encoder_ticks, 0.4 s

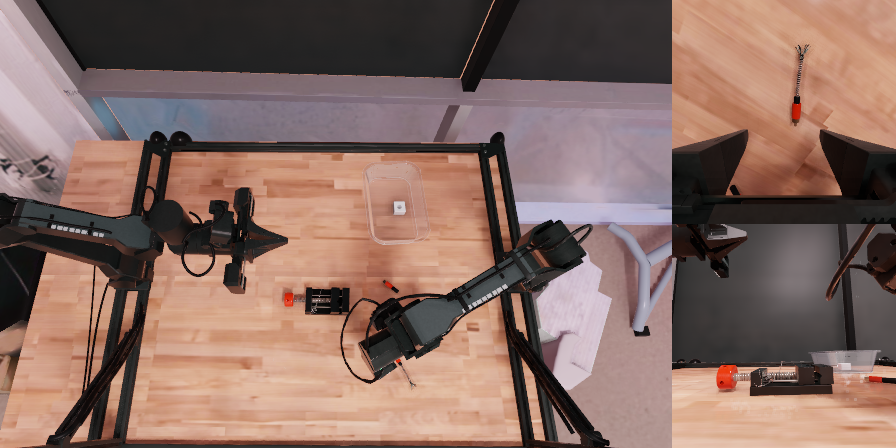R joints 28 107 76 -61 -3 85, 290 163 54, -5 3 -100, 85 53 -3, 70. Camera 478 299 1037, -4 -40 -92, -100 1 4
2361,3267,2916,1358,2015,3018,70

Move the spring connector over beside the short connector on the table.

2392,3277,2907,1386,2039,3080,71
